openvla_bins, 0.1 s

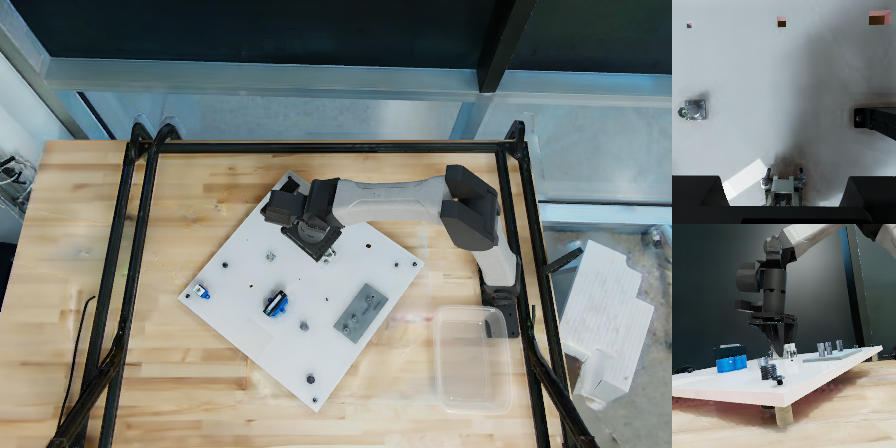R -29 61 1087, -16 25 95, 62 -72 29, 27. Camera 1086, 1 -39 -92

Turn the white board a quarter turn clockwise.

128 129 127 128 133 138 0
